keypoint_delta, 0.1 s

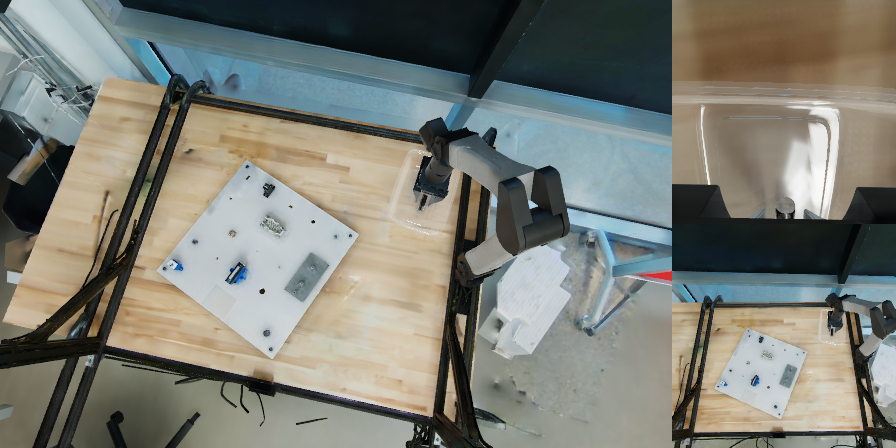R 241 929 304, 1 100 -2, 94 -1 -33, 33. Camera 945, 0 97 25, 100 0 0

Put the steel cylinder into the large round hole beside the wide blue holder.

R500500500505500498496500501
